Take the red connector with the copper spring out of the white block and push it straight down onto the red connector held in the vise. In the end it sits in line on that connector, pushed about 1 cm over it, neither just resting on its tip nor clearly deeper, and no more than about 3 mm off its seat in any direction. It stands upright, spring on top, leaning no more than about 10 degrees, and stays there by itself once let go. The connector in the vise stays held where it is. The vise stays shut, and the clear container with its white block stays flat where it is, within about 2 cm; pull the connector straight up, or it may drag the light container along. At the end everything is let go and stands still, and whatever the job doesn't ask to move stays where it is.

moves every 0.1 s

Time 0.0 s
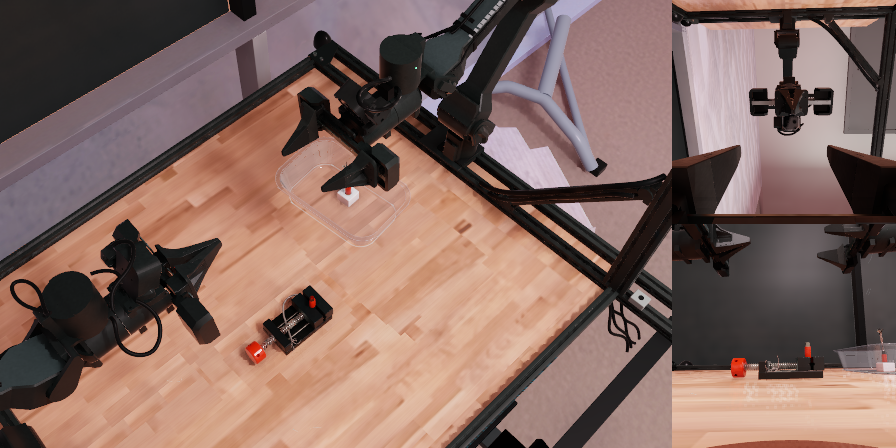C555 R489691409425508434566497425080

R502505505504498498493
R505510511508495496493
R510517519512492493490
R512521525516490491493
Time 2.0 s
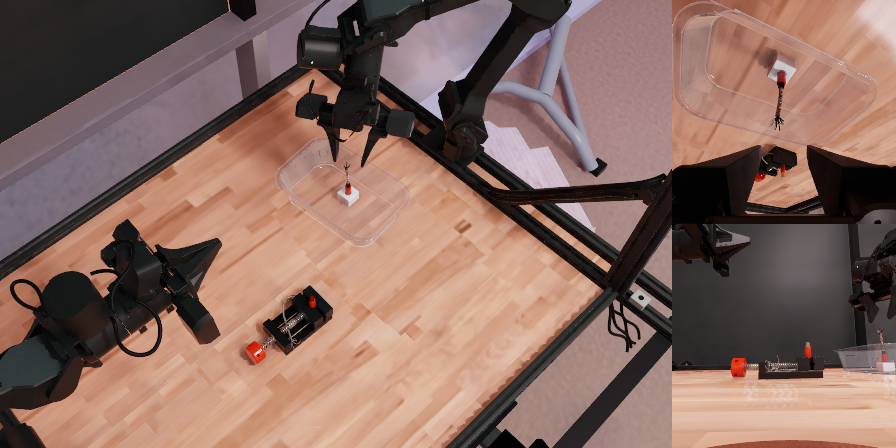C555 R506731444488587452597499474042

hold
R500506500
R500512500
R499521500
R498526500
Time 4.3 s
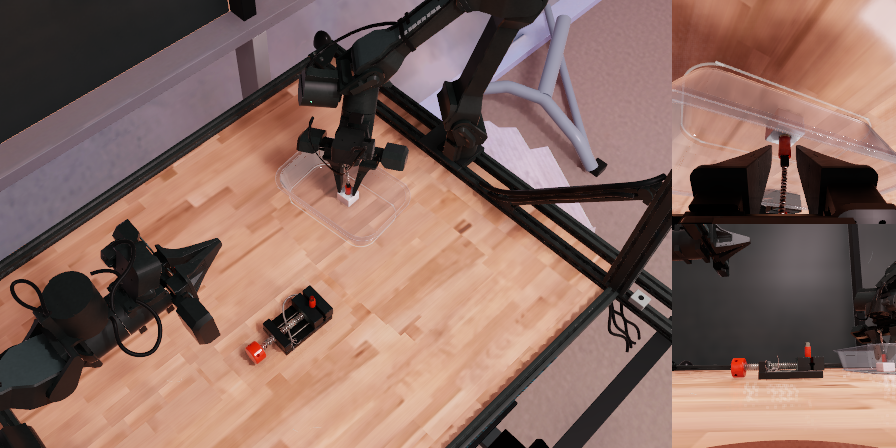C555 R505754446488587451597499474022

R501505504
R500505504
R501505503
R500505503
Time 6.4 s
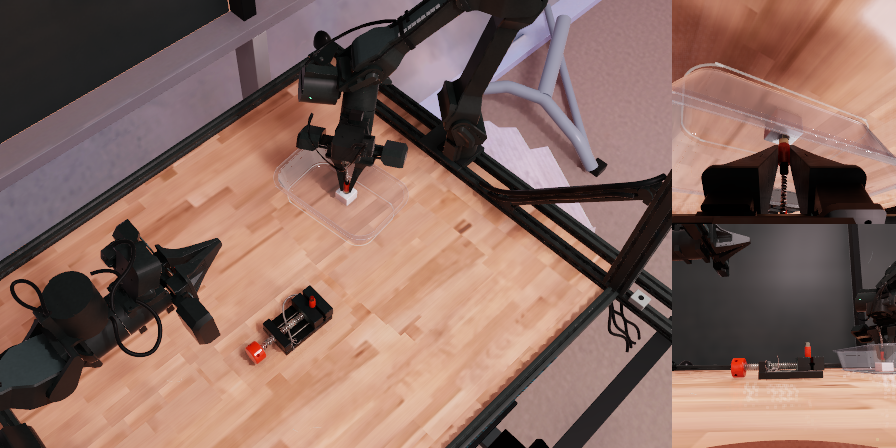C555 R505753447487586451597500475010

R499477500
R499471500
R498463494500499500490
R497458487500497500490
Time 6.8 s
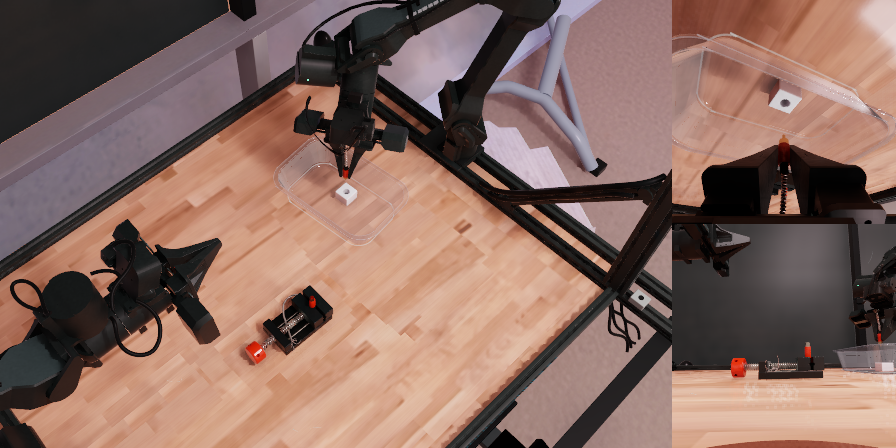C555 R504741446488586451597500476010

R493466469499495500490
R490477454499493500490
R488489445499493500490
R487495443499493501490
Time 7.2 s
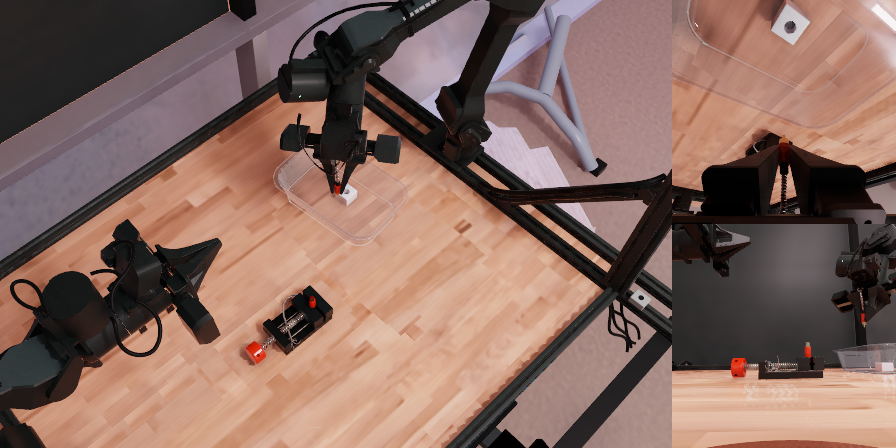C555 R500733428493586450599500485010

R487499443499493500490
R486499442498493500490
R486500443498493500490
R486500443499492500490
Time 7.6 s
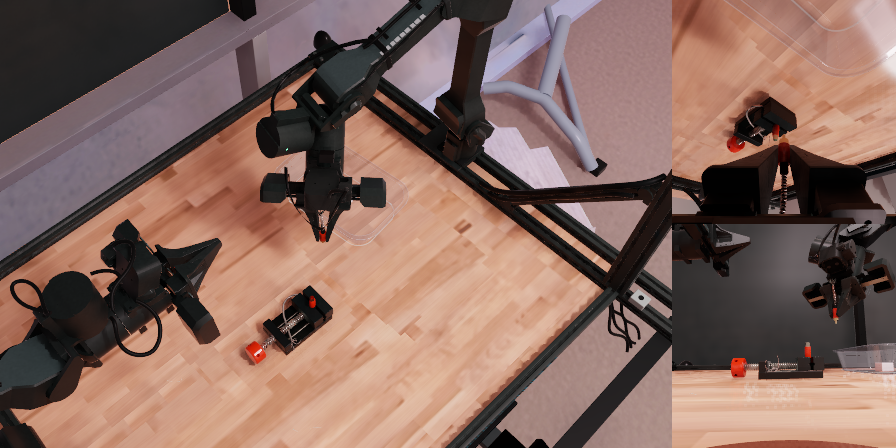C555 R495734405498585448600500495010

R489504450499492500490
R490507457499493501490
R494513473499495500490
R496515484499495500490
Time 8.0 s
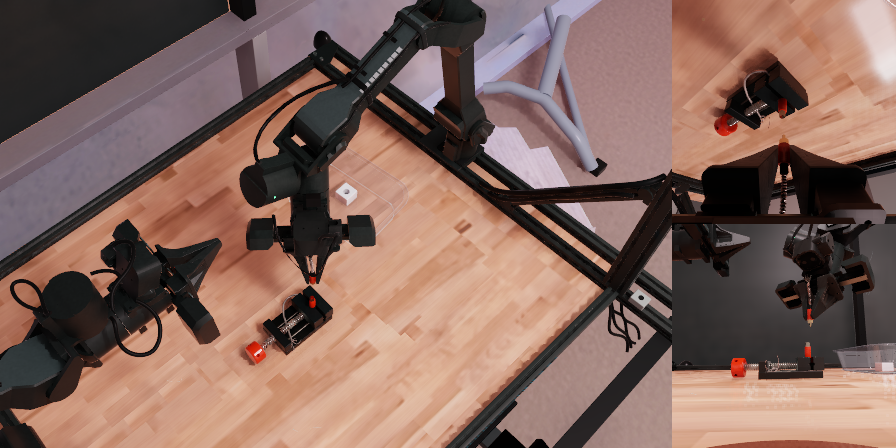C555 R492738391502585447600500504010

R498513494
R499509498
R500503500
hold
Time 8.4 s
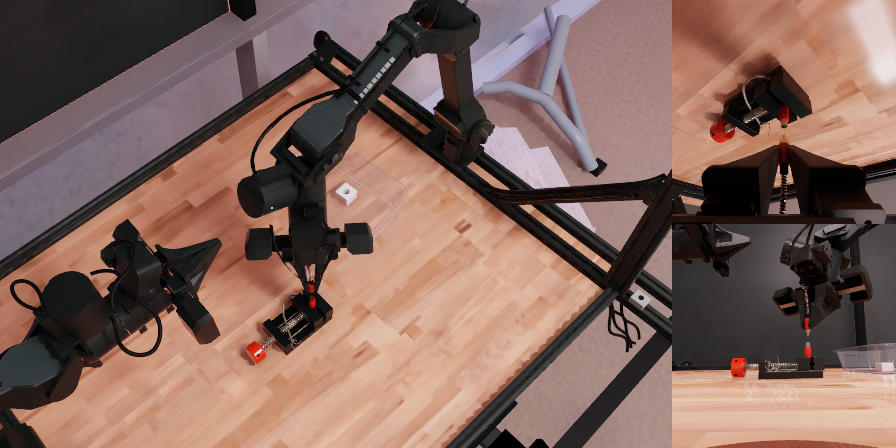C555 R491741390503585447600500506010

hold
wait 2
R500502499
R500503498
R500505497
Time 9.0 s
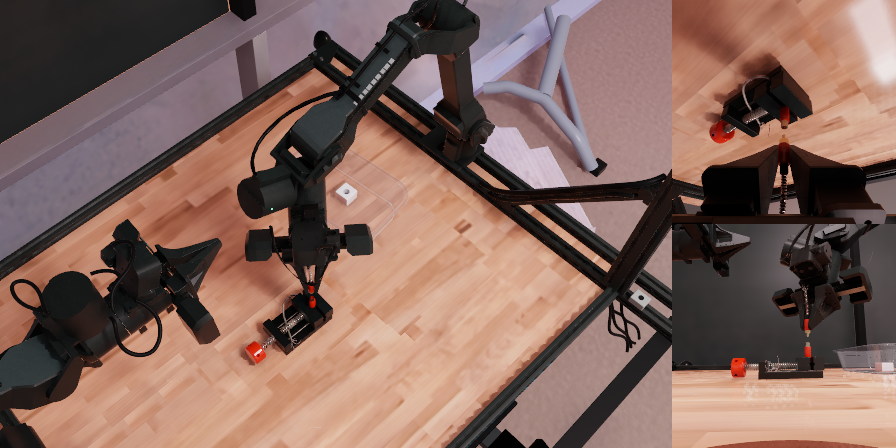C555 R491742389503585447600500506010

R501506498
R500505500
R499505502
R500505502
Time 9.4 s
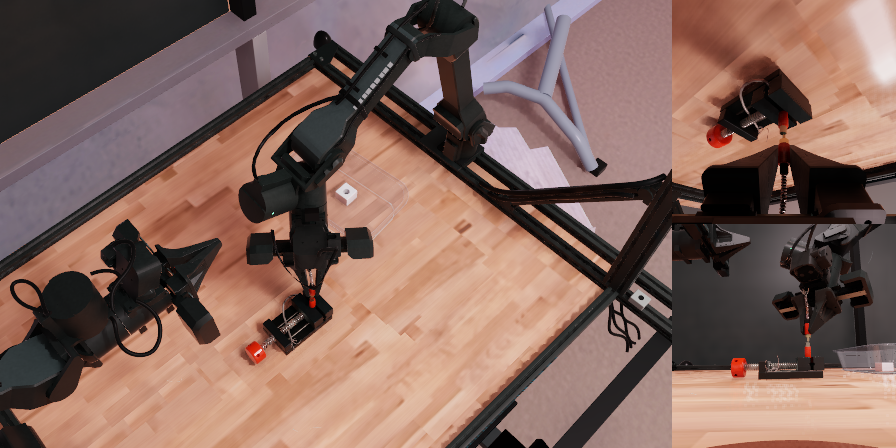C555 R491744389503585447600500506010

R499505502
R499505501
R500507501
R501508501
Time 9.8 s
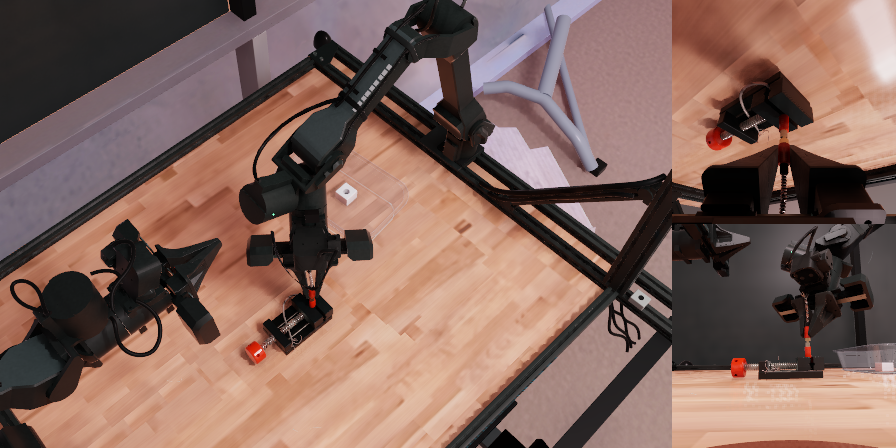C555 R491745389503584446600500506010

R501508501
R500507501
R500507501
R501506501
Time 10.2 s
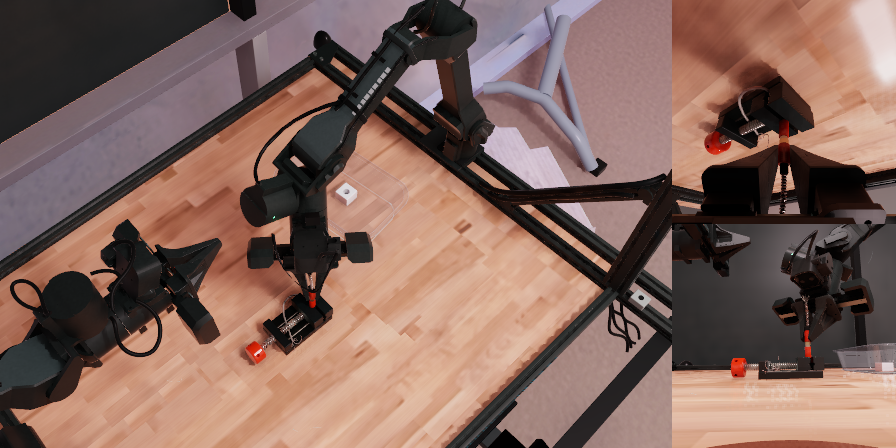C555 R491747389503584446600501506010

R500505502
R500502501
R501502501
R500502502
R500502501
R501502501
R500502501
R501502501500500500522
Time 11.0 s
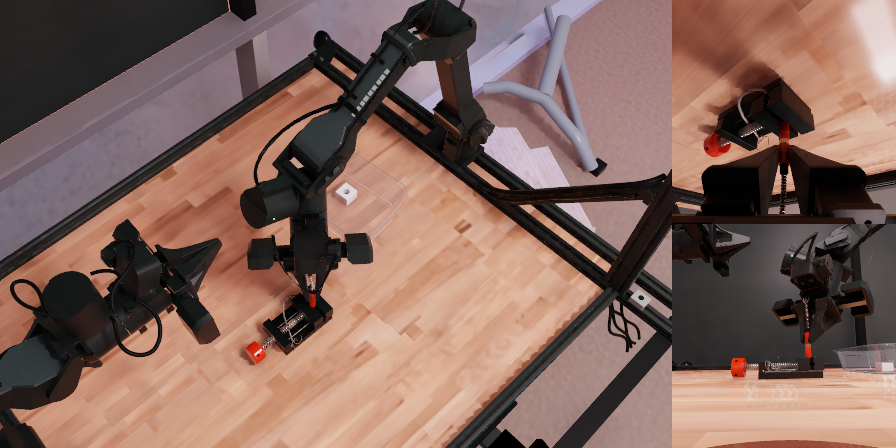C555 R491747389503584446600501506012

R500502501500501500522
R500502501501501499518
R499498499
R499498499
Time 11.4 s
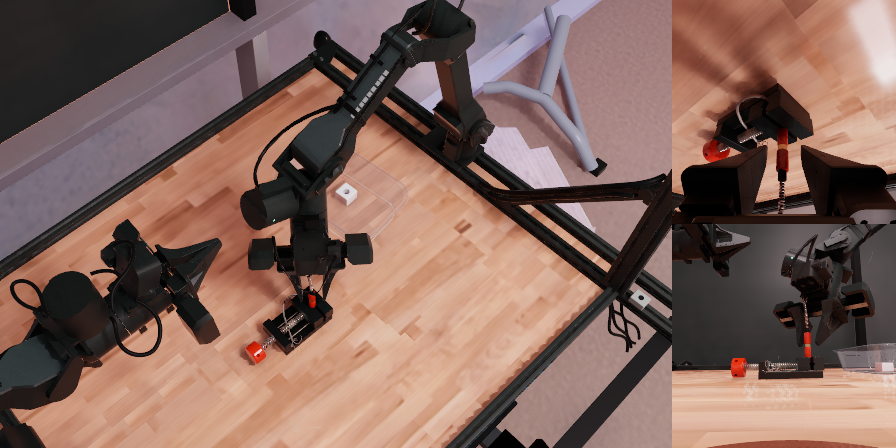C555 R491748390503585447600500506031

hold
hold
R500495503
R500490506
R500479513
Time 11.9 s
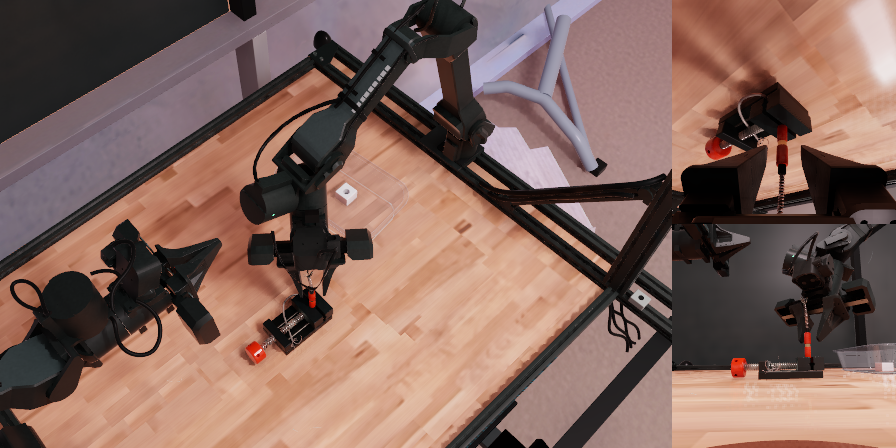C555 R492746392503585447600499505031

R499473518
R498465522
R499460525
R499466522
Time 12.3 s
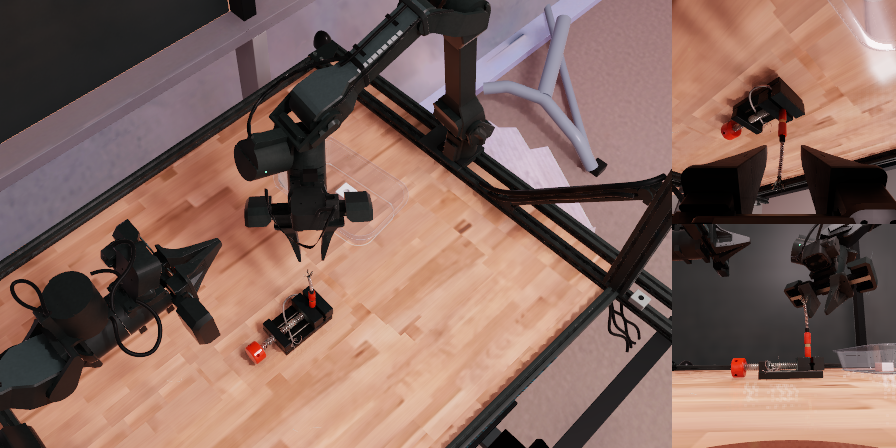C555 R491734399503585447600499505031

R499474517
R499488509
R500495503
R500500500
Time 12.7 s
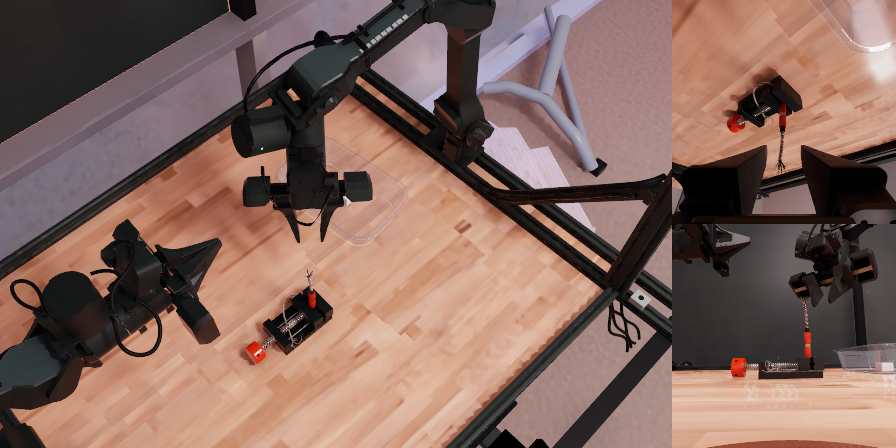C555 R491727403503585447600499505031

hold
hold
hold
hold
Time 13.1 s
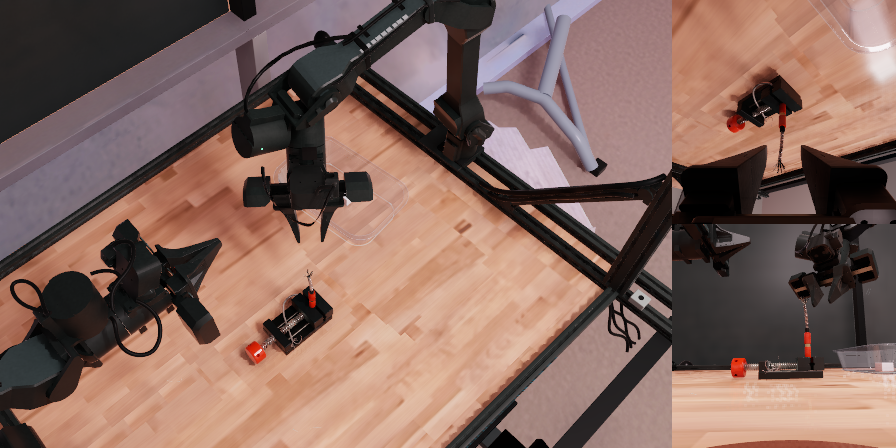C555 R491727403503585447600499505031

hold
hold
hold
hold
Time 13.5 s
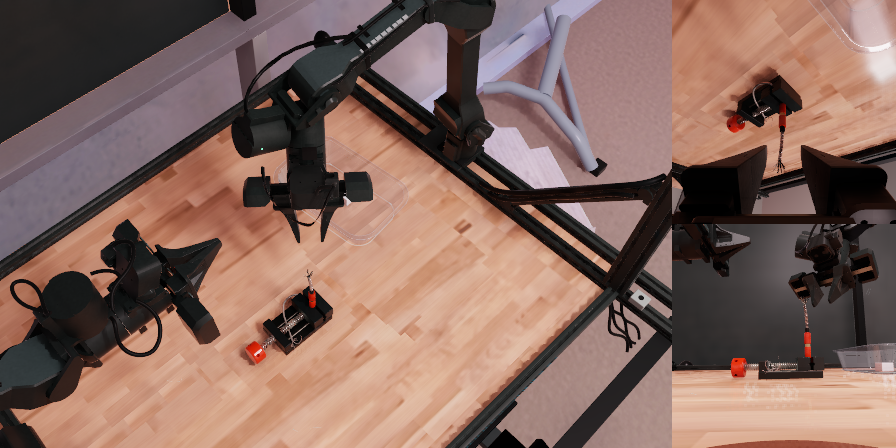C555 R491727403503585447600499505031

hold
hold
hold
hold
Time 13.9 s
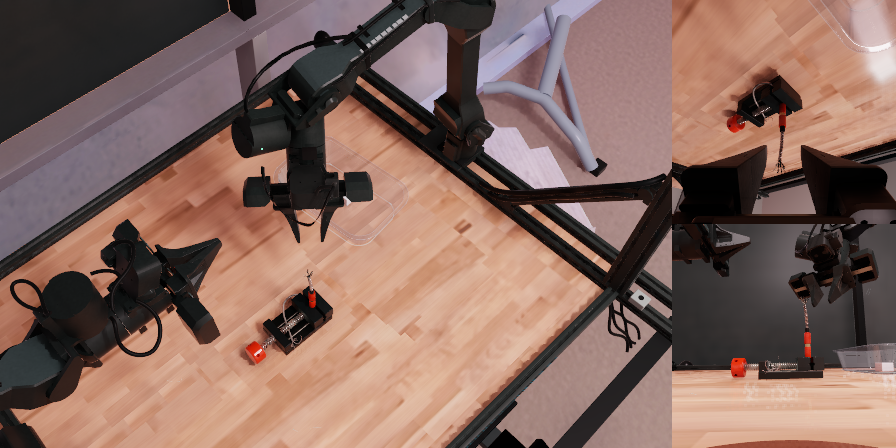C555 R491727403503585447600499505031

done
